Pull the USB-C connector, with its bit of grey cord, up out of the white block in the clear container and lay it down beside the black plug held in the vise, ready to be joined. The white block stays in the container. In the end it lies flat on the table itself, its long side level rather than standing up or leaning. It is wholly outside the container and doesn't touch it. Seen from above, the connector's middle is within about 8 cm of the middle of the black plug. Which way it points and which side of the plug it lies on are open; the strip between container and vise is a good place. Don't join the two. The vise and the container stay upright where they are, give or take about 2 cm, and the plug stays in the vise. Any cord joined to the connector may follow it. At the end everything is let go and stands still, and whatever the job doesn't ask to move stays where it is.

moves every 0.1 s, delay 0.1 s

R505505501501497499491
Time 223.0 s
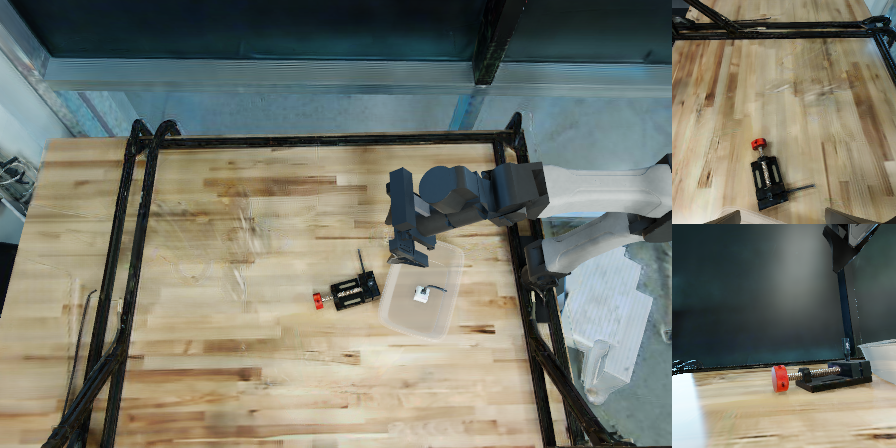C566 R520709336424565500500501600073

R509509503503493498491
R520521505507483497488
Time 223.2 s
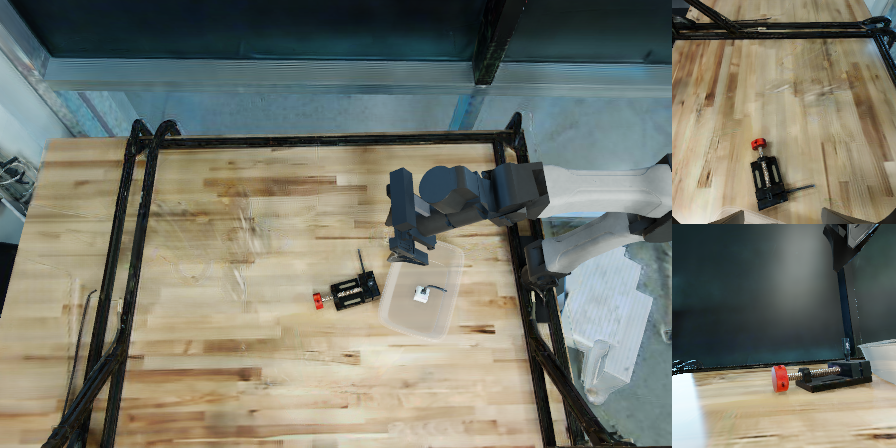C566 R520708336424565499499500600064

R529534506510473495493
R534544505512464495487
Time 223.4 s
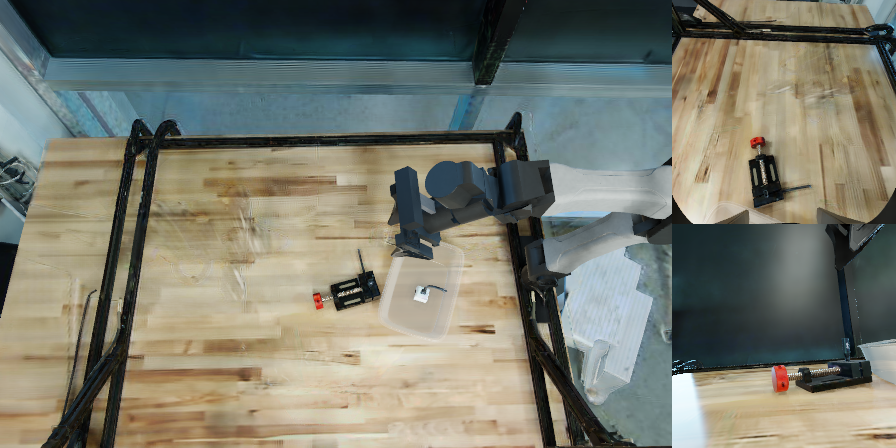C566 R523709337424565497493497600055

R533545502513457497494
R534545498513453502487
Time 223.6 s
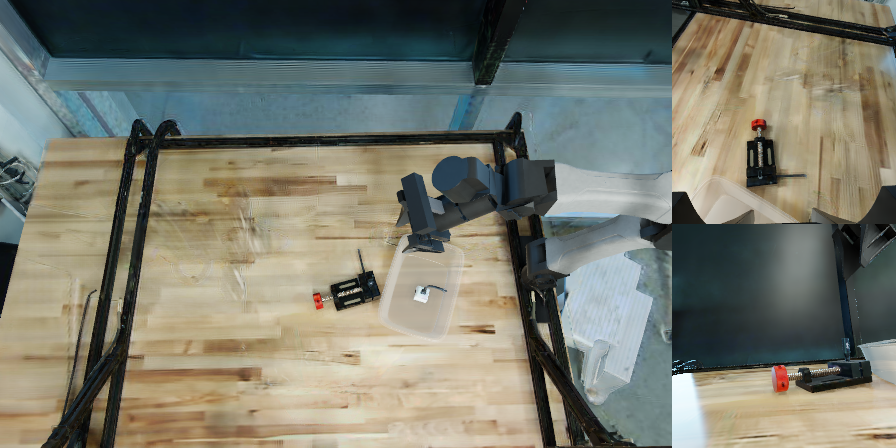C566 R528715340426567489478491597046

R533543495511451507494
R534545492509453513489
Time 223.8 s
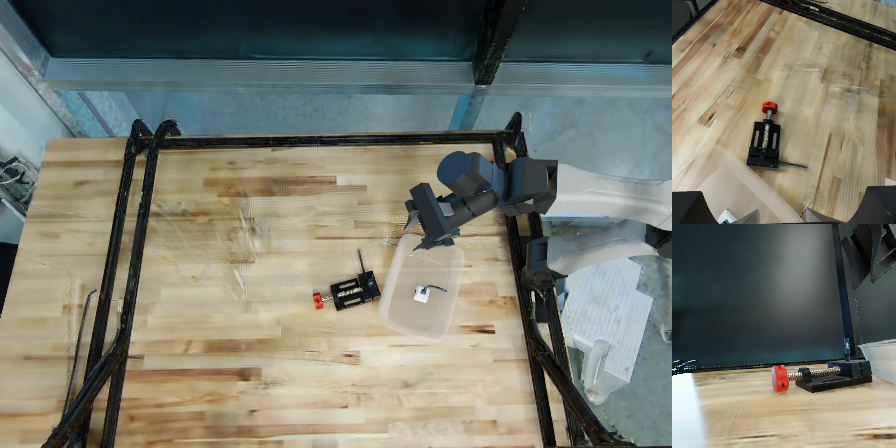C566 R533721341429567478459486590037

R532545490506455518500
R529546486501462520500
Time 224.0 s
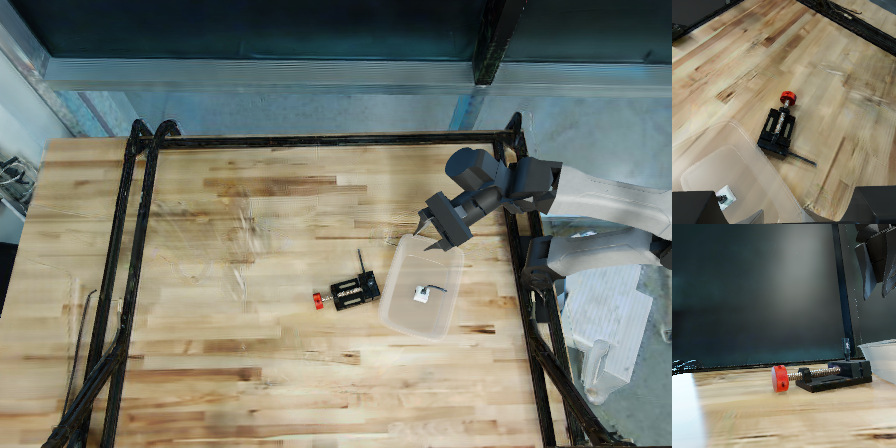C566 R539728342431565467443480579029

R524544484497468520500
R517537480493476514500
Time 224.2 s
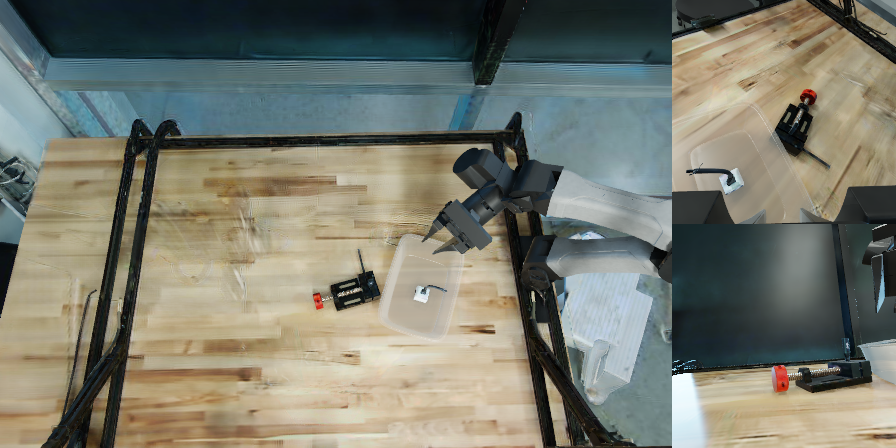C566 R544735342432559456433475569029

R510530479490482508500
R505522482491487502500
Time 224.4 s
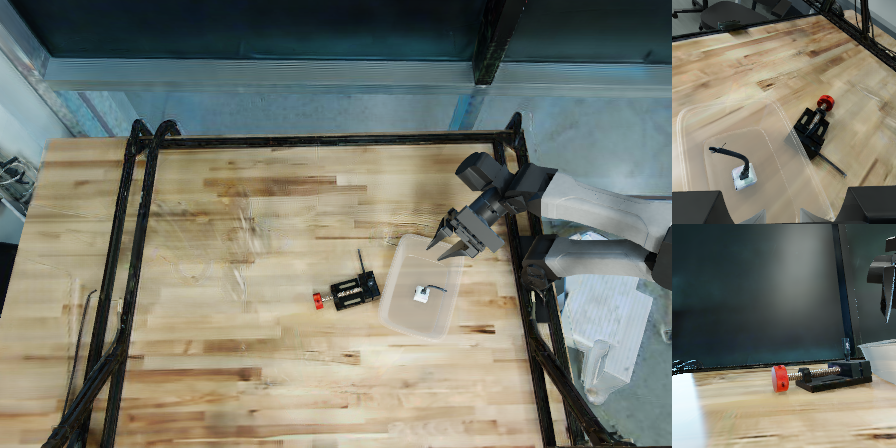C566 R546741340434553447427472562029

R505518486492492498500
R505513489495495498500
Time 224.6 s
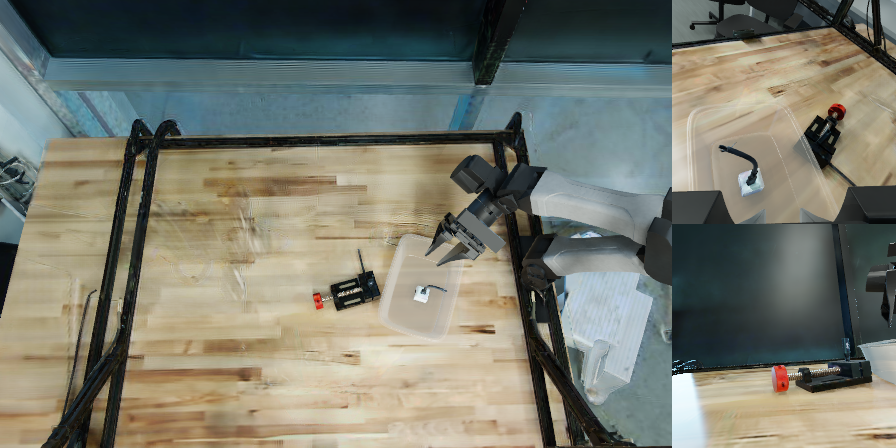C566 R546743339437550441424473559029

R506510491496497498500
R507509492496498498500
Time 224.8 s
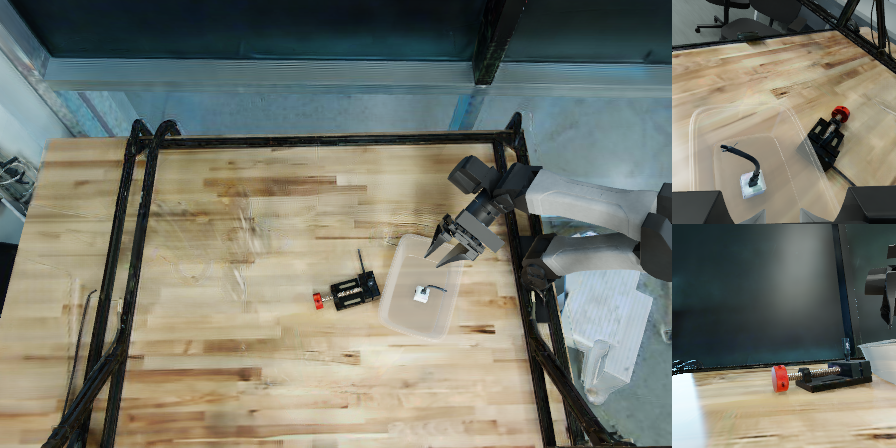C566 R546744338438550440423473558029

R507509493496499497500
R507510493496499496500
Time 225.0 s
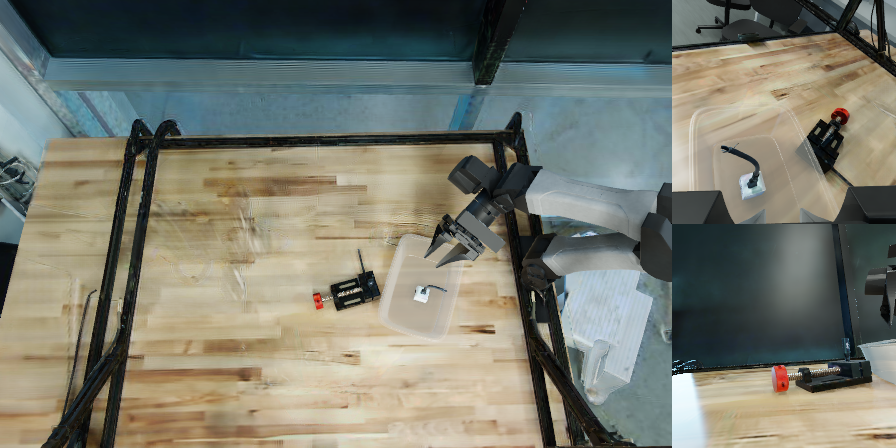C566 R546743338438549439423472557029

R507510493496500496500
R507509494497500497500
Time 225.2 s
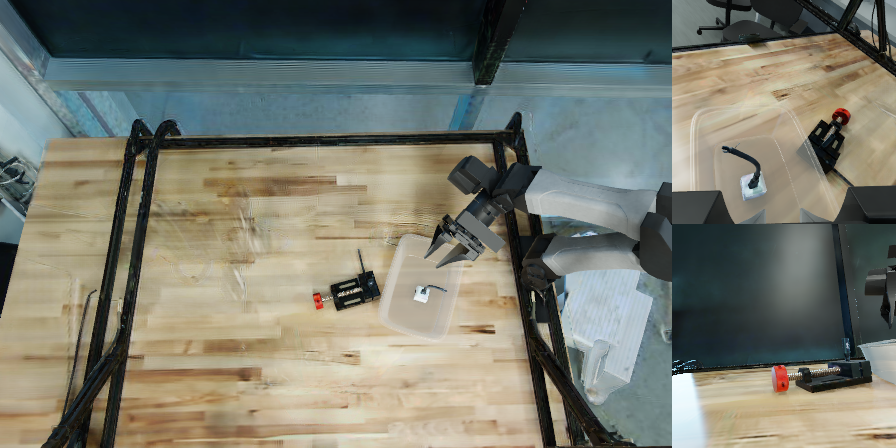C566 R546744338438549439422474557029

R505506496498500498500
R502502498
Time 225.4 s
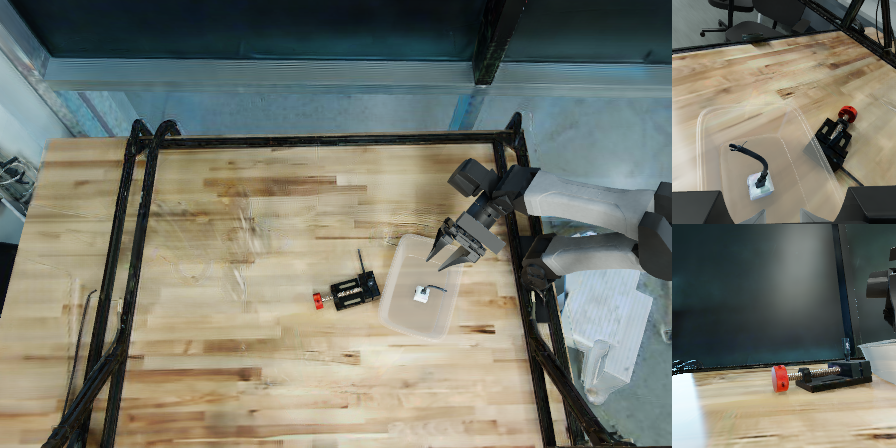C566 R547745337439549438422476558029

hold
hold
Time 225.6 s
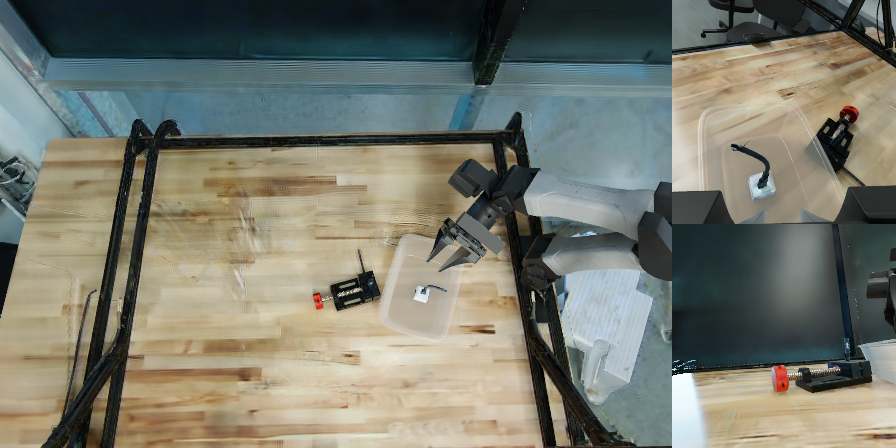C566 R547746336439549437422476558029

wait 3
R498504499498499497500
R497507497497497495500
R493513494495493491500
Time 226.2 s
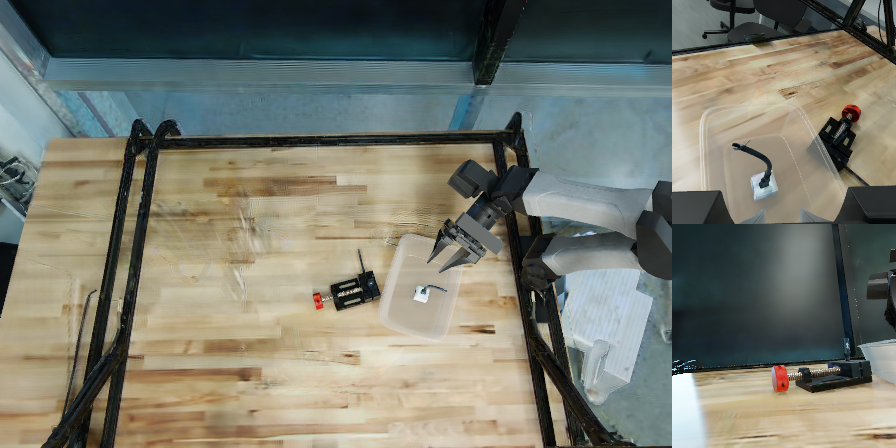C566 R548747336440549436421479558029

R489515492494490490500
R484515493495489491500
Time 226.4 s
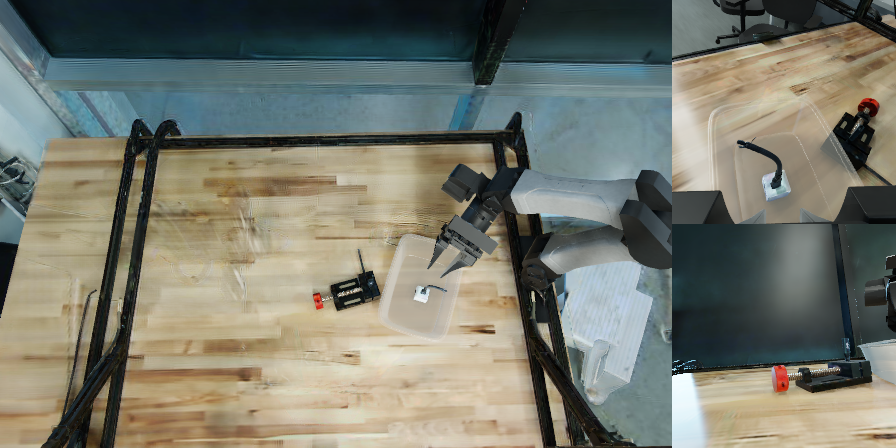C566 R549751334447550431418490556029

R482514493496489493500
R485509495498492496500
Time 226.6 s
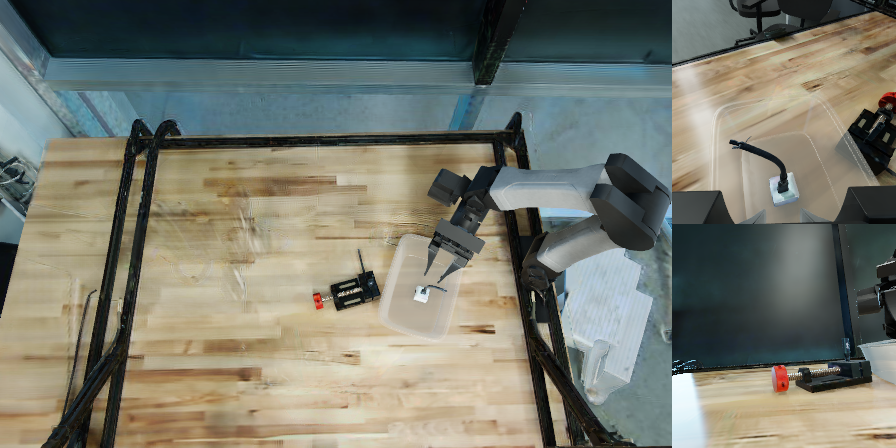C566 R547754332455550426414499551029

R487505497499494498500
R488499500501496501500
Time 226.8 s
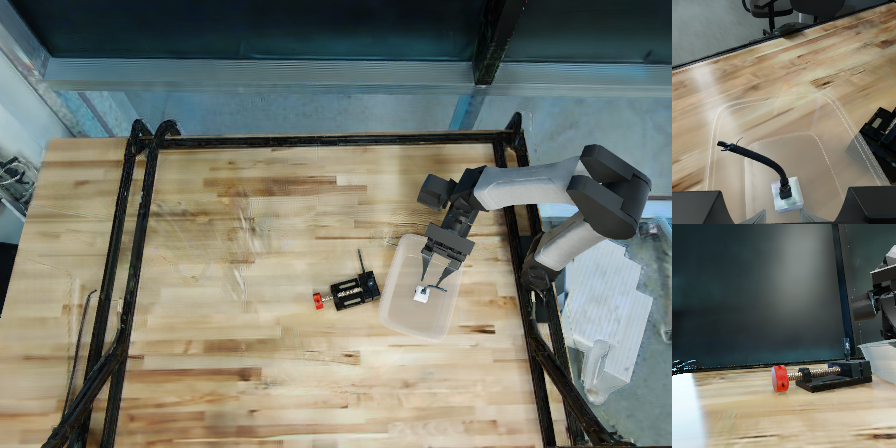C566 R547757330461550423412505548029

R488497503502497503500
R489496504502498504500
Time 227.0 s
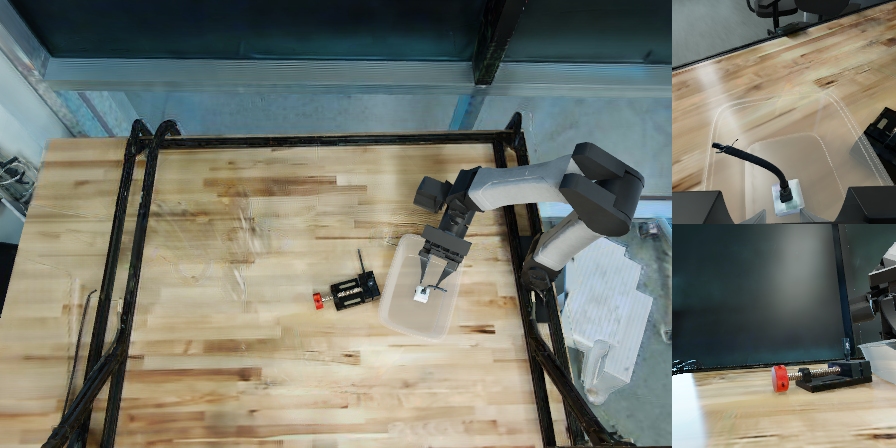C566 R546758329463550422411506546029

R490496504502499504500
R490495504502499504500
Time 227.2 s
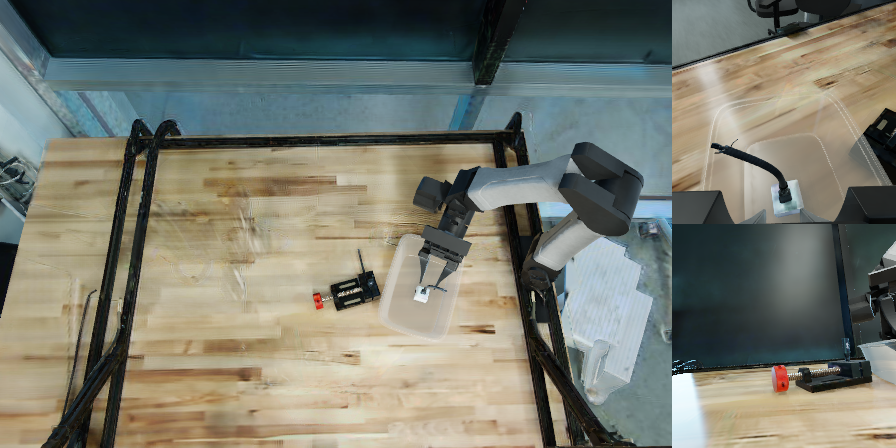C566 R546758329463550422411505546029

R491495504502499503500
R492496503502499503500
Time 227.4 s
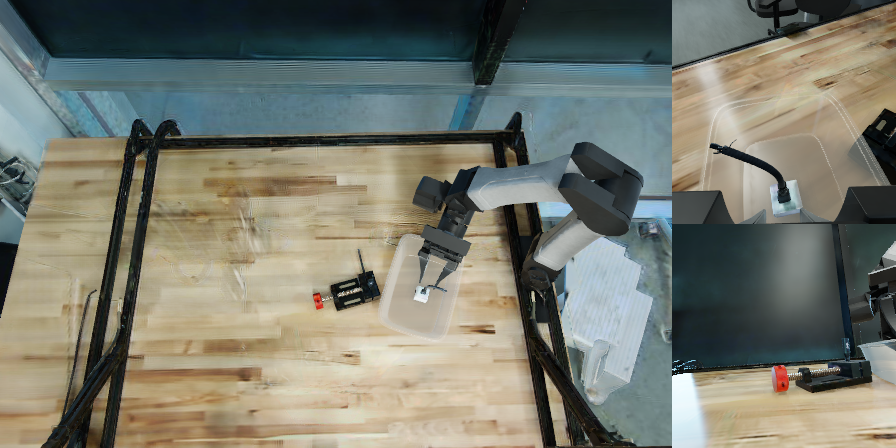C566 R545757330462550422411504546029

R495498502
hold
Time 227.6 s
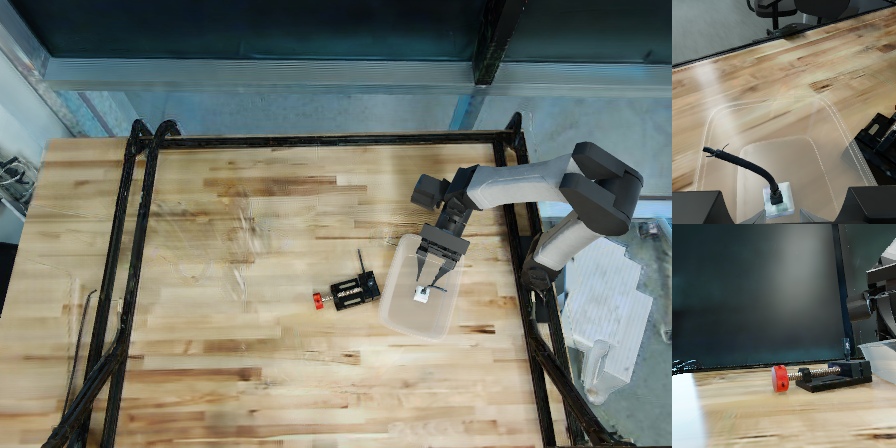C566 R544757330462550422411503545029

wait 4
R499500497500499500500
R499500494500497500500
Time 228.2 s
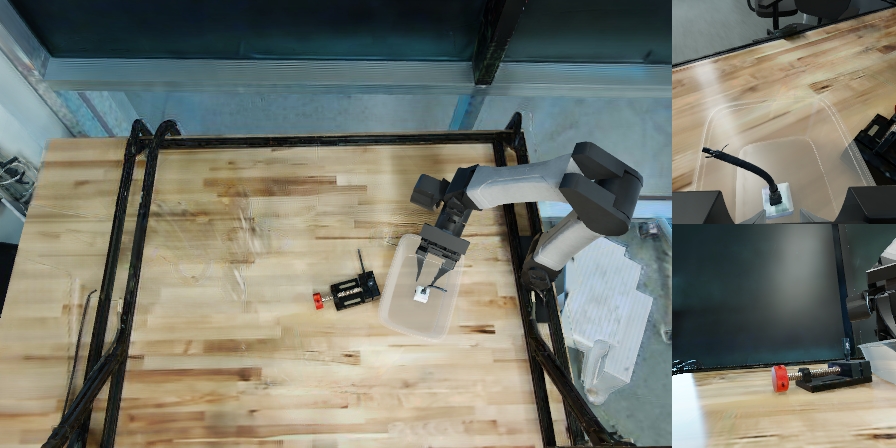C566 R544756330462550422411502545029

R499500490500495500500
R499500487500494500500
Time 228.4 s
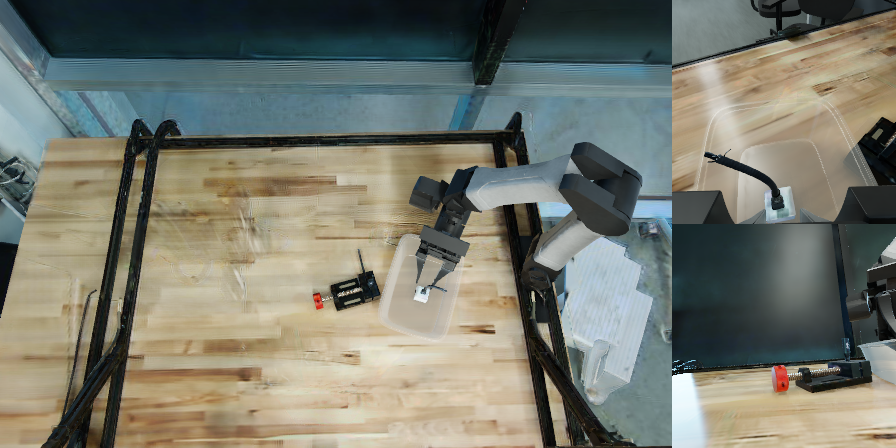C566 R544756329464550421410502543029

R499500488500494500500
R499500491500496499500
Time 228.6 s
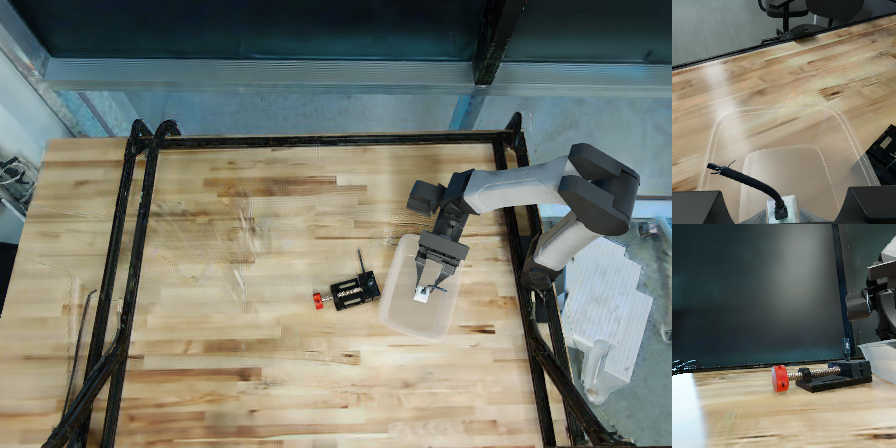C566 R544756327467550420408502539029

R499500496
hold
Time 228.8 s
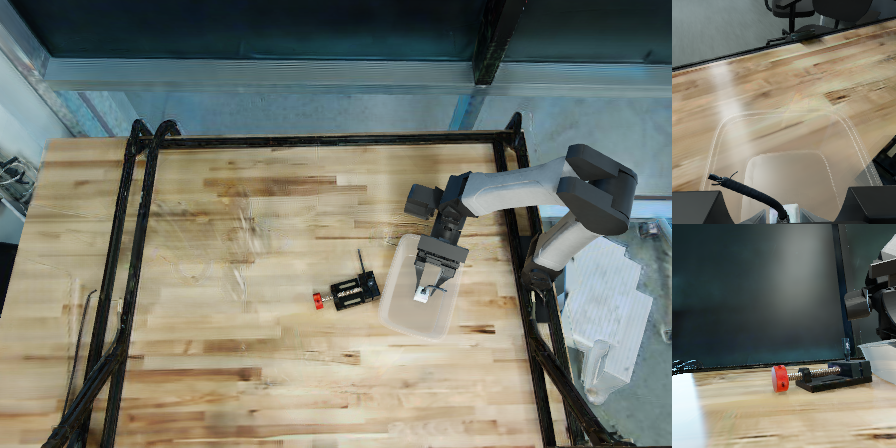C566 R543756325469550419407502537029

hold
hold
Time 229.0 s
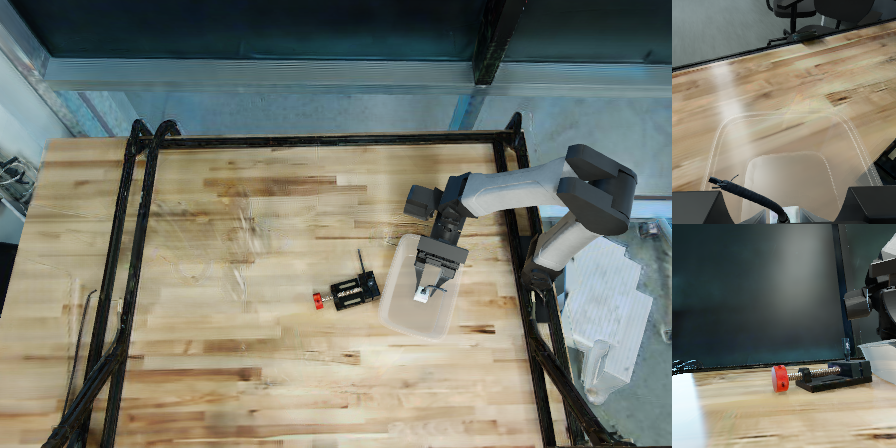C566 R543756325470550419407502536029

R500501501500500500471
R500501501500500500471
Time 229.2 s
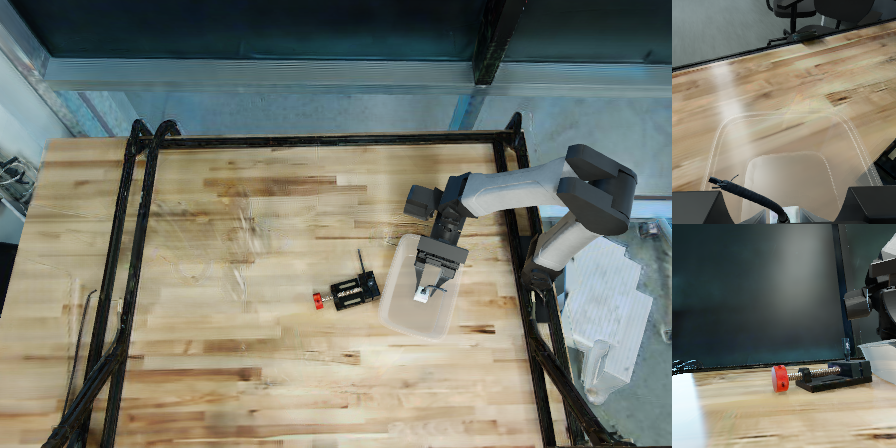C566 R543756325470550419407502536022

R500500500500500500485
R500500500500500500492
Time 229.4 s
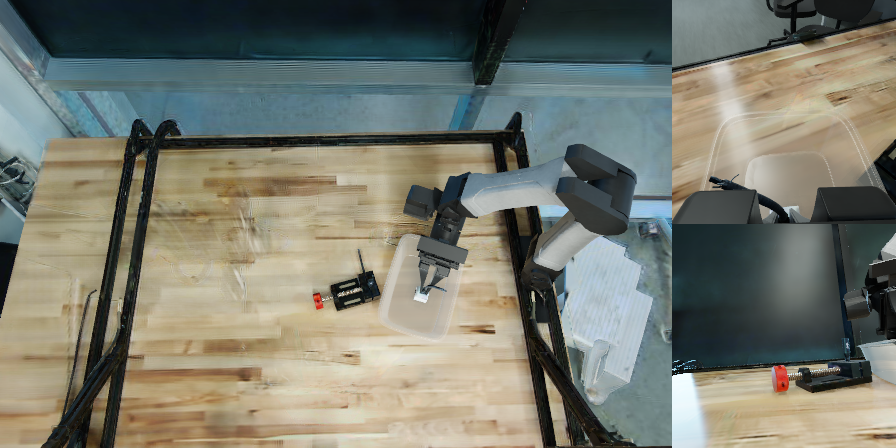C566 R543757325470550419407502536008

R500500500500500500492
R500500501500500500492
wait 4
R500498500501500501492
R500496500
R499491501502500504492
R498486501503500506492
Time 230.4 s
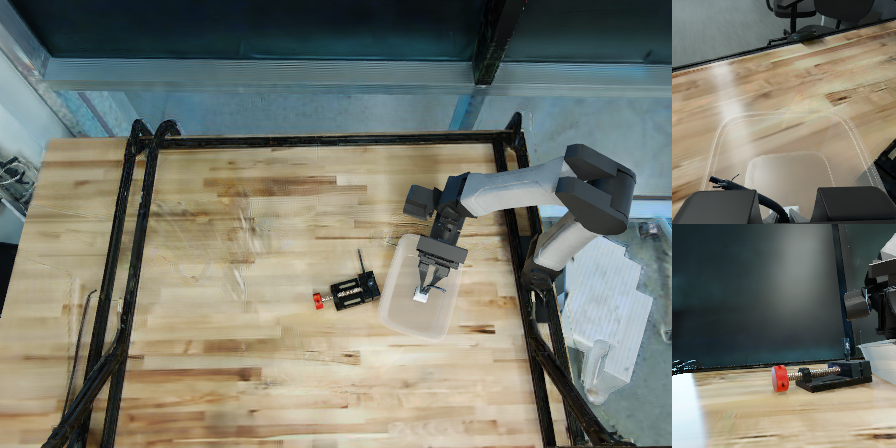C566 R543756325470550419407502536008

R497479501504500509492
R498476501504500510492
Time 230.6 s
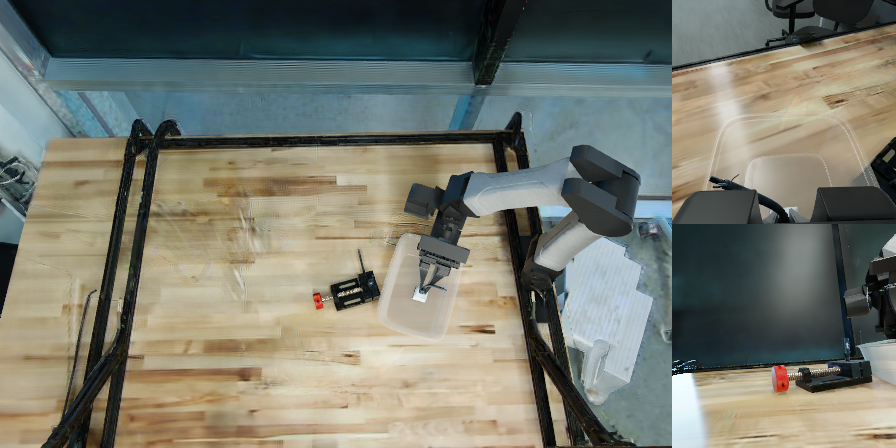C566 R543754325468550420407499536008

R496468502505503507492
R494461503505506503492
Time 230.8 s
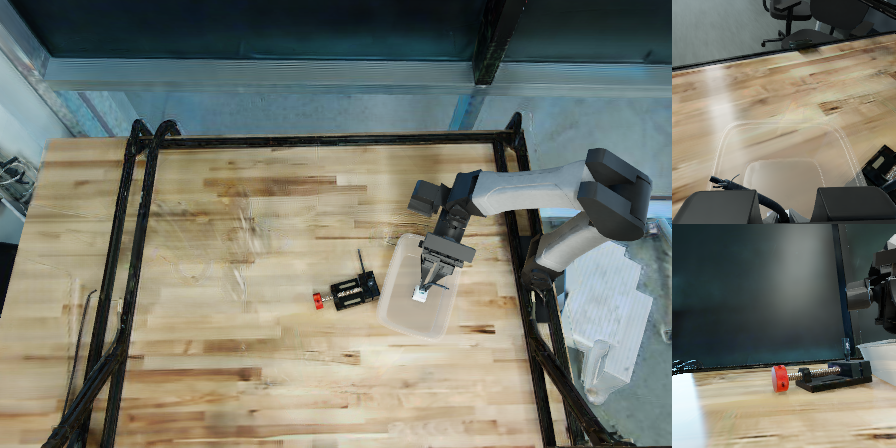C566 R542751325466550421407494536008

R483461508502513488492
R474467511499520474492
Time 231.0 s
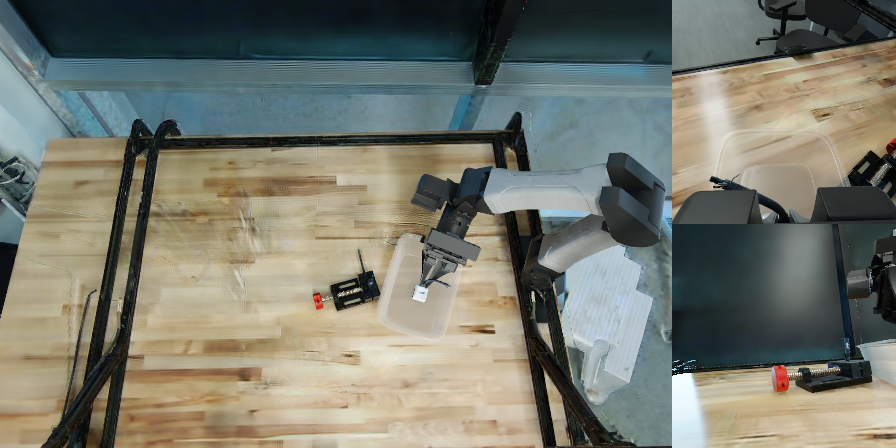C566 R541744326463552423408491538008

R471480513496525463492
R475492513495529457492
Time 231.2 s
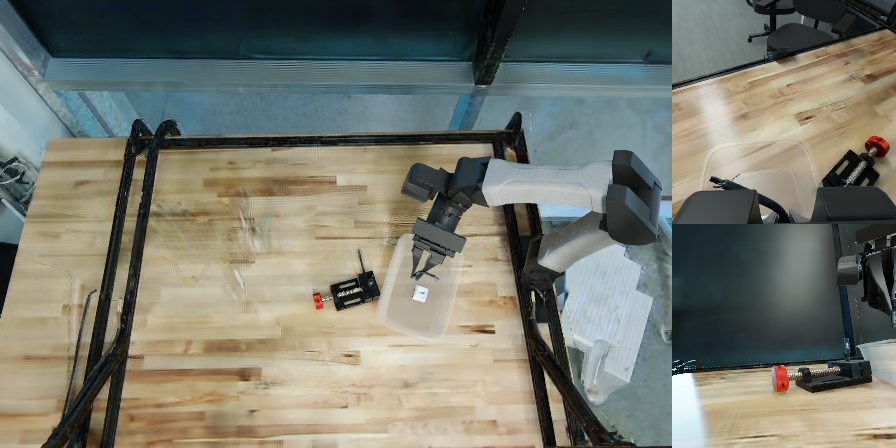C566 R535738328462556426411501546008

R478499512495532455492
R478500512496533456492
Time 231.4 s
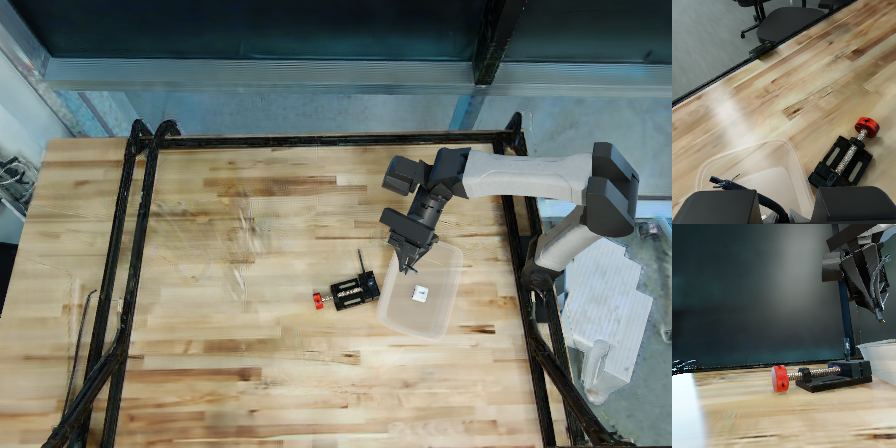C566 R530736331465562429421521557008

R479500512496535457492
R478501512497536458492
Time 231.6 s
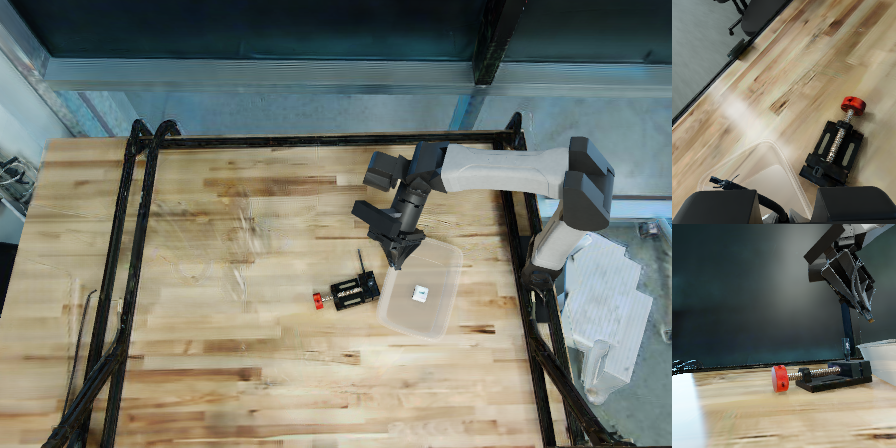C566 R525736333469567433437538567008

R478503511499538460492
R477504510500539461492
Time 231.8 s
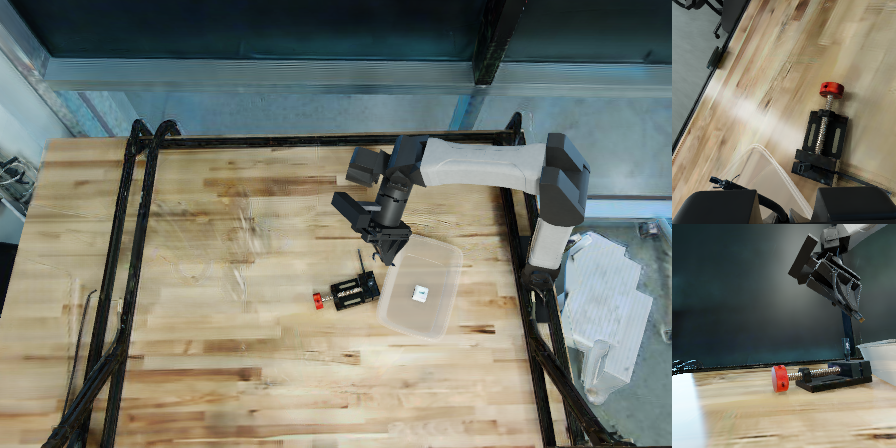C566 R521736335473573437459550576008

R477506510500540462492
R476508510501541463492
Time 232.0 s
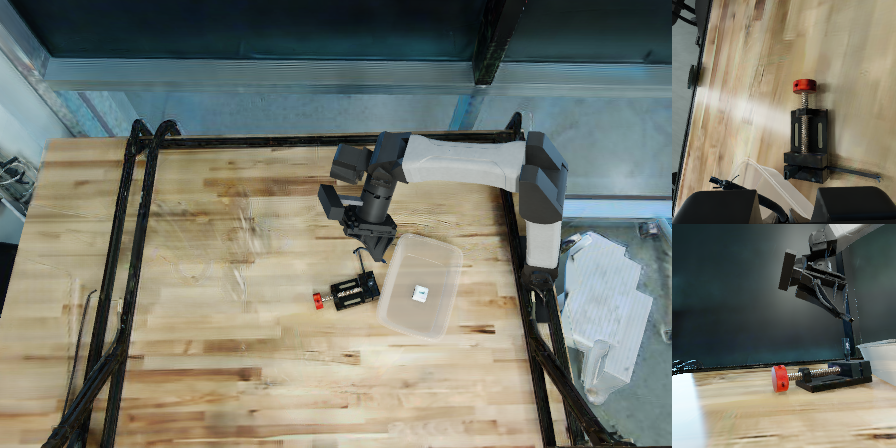C566 R516736337476578442483556581008

R476512510502542463492
R475515511503543464492
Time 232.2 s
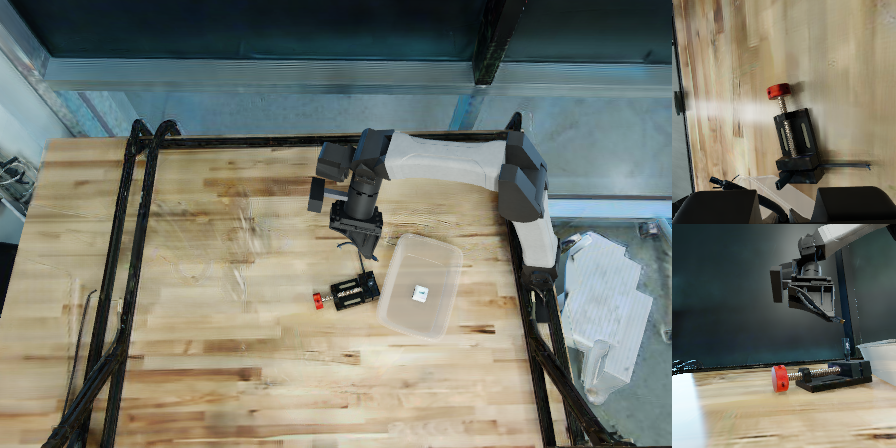C566 R512737339480582446509556582008

R477521510504543465492
R478526509505543465492
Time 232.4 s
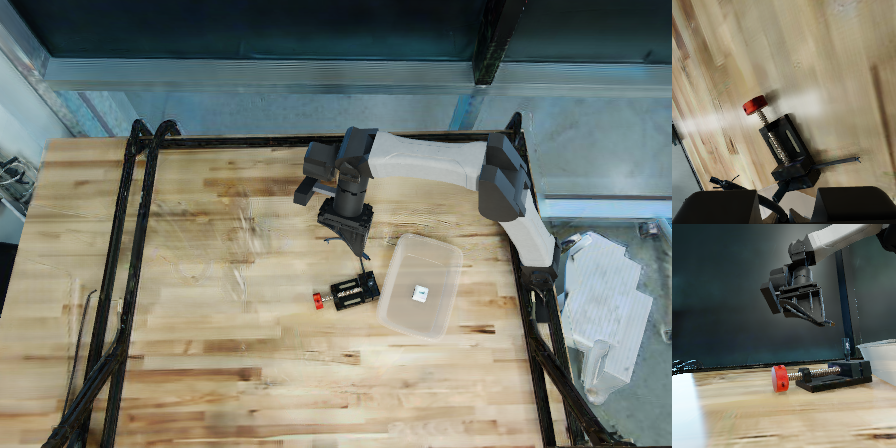C566 R508740341484586451535551578008

R484533507505540466492
R487538506506537467492
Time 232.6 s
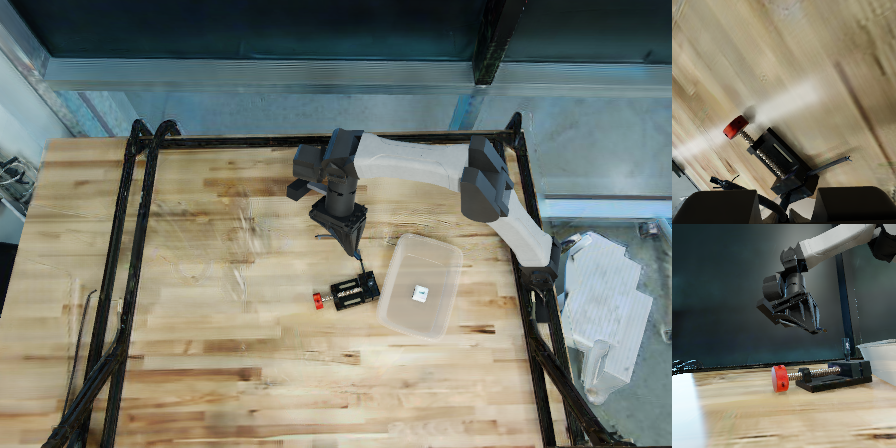C566 R504744343491589455558541570008

R494538503505527473492
R496536502503518480492
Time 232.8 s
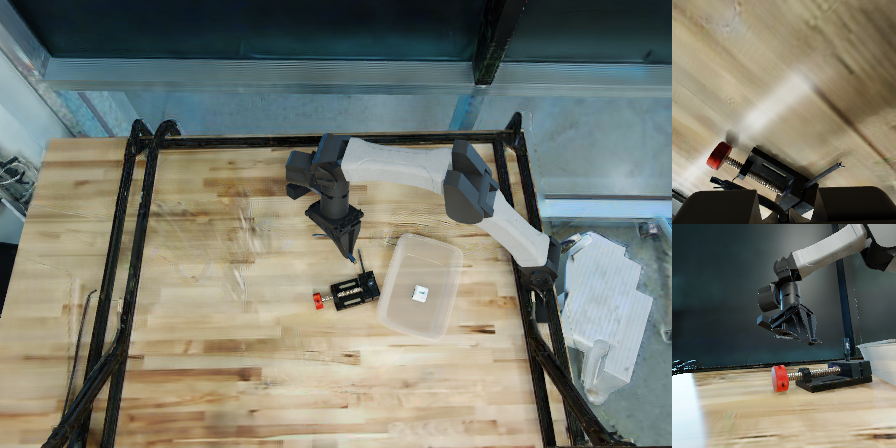C566 R502750344498591458575529559008

R499531500502511486492
R500526499501506490492
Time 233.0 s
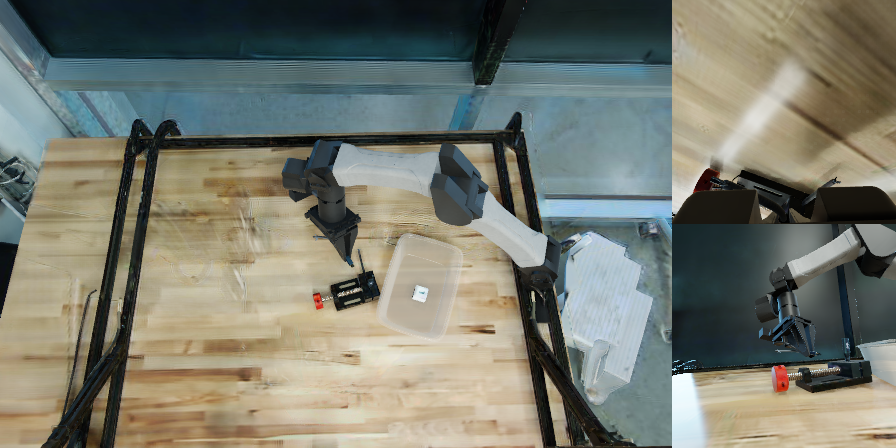C566 R502756344504591459582520553008

R500522498500503493492
R500519498500502495492
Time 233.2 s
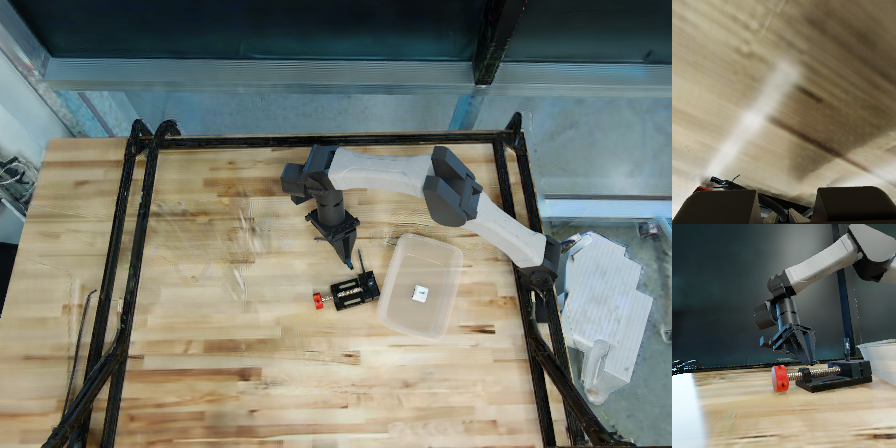C566 R502760344507591459585516551008

R500514498500501496492
R500511498500501496492
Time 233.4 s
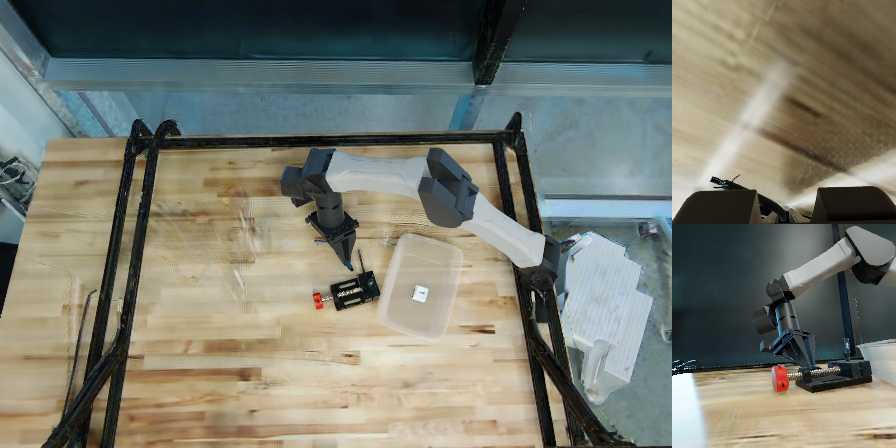C566 R502762344509591459585514550008

R500508498
R501506498
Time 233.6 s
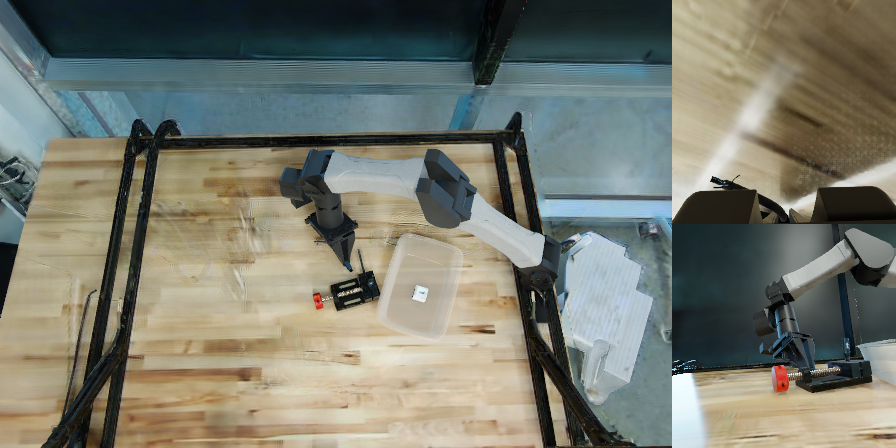C566 R502763344509591459585514550008

R501505497
R501504497
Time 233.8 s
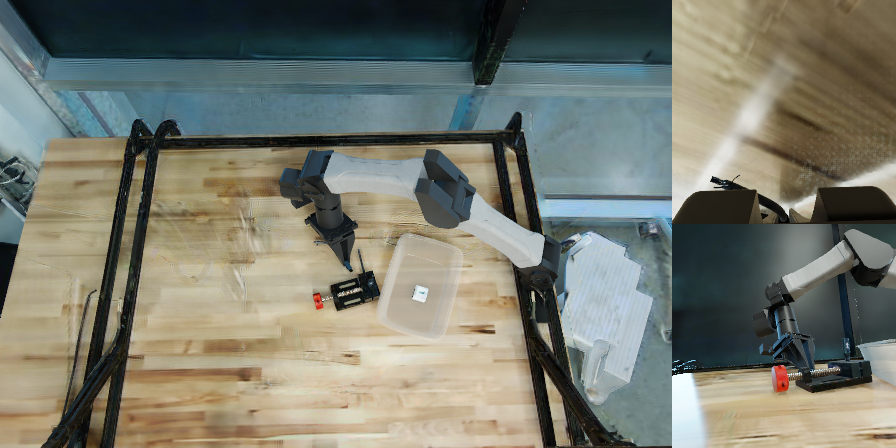C566 R502763345510591459585514550008

R502504497
R502504497
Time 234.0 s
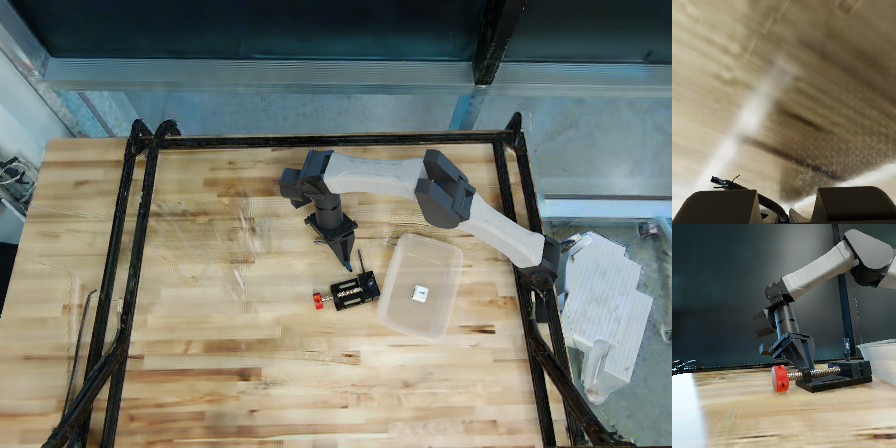C566 R502764344510591459585514550008

R502504498
R502503499
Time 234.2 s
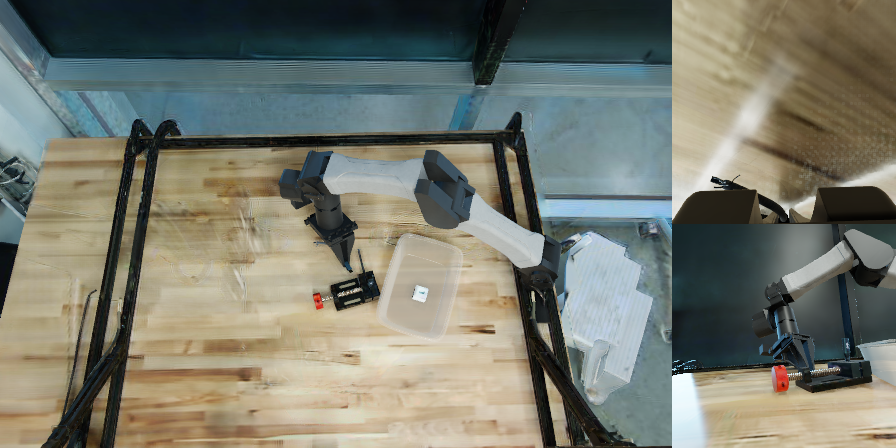C566 R502764344510591459586513550008

R501502500
hold
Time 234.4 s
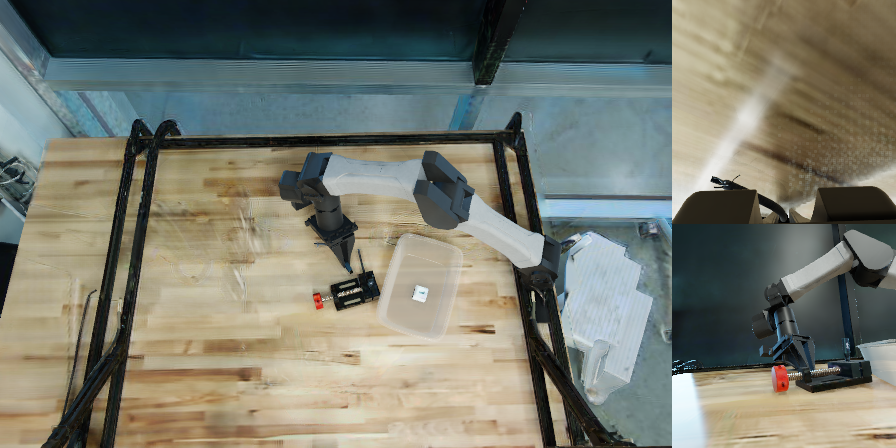C566 R502764344511590459586512550008

hold
hold
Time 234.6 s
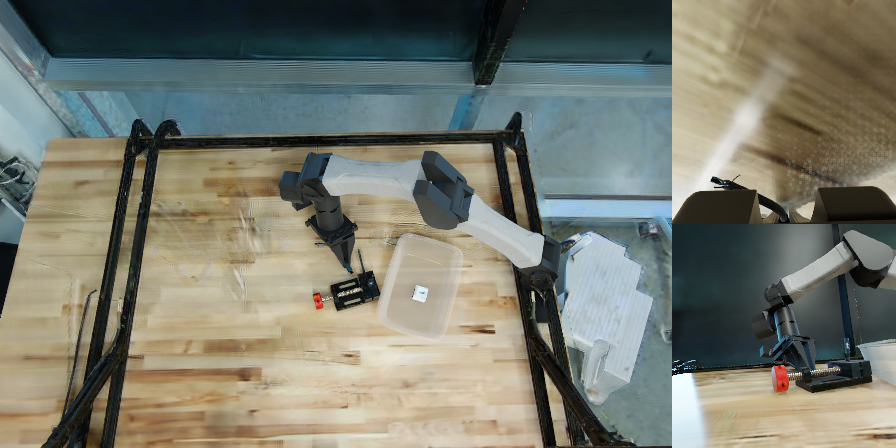C566 R502765344512590459586512550008

hold
R500499500500500501514
R500499500500500501511
R500499500500500501510
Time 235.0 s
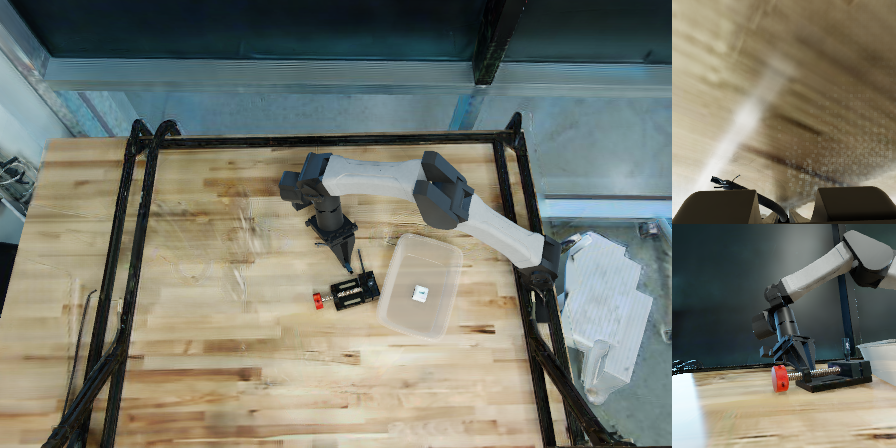C566 R502765344511590458586512549015

hold
hold
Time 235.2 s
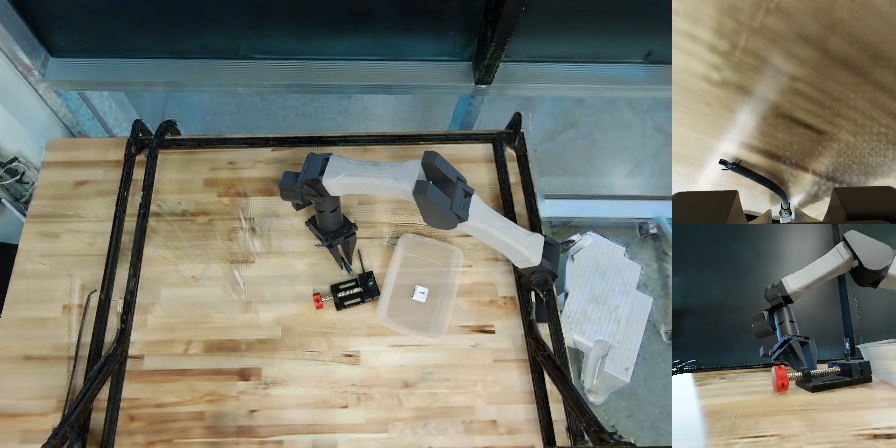C566 R502765344511590458586512549019

hold
hold
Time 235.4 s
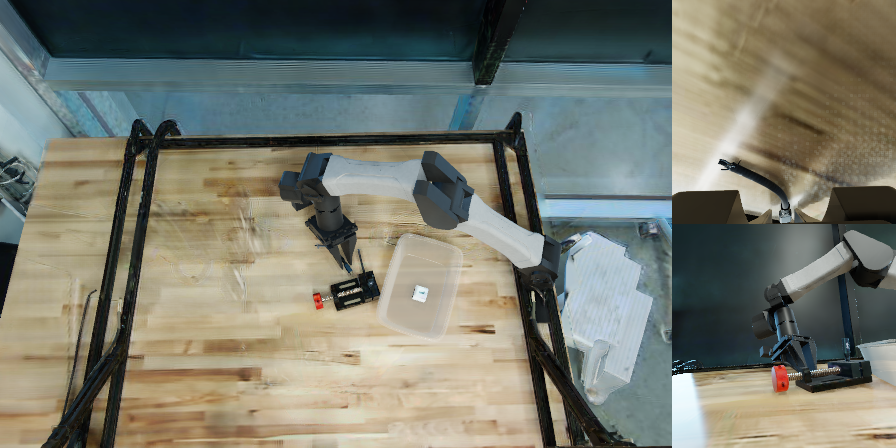C566 R502765344511590458586512549019

R502495500
R502491500500500501500
R500480501503500505500
R500468501505499509500
R498461502510499513500
